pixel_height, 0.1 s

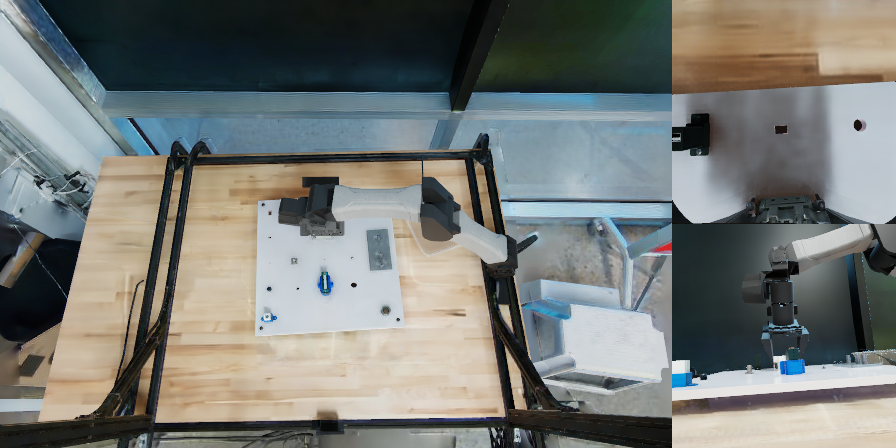R -49 1029 419, -1 90 43, 100 1 0, 61. Camera 1076, -1 92 40, 100 1 0

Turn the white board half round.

R322232050502500500465
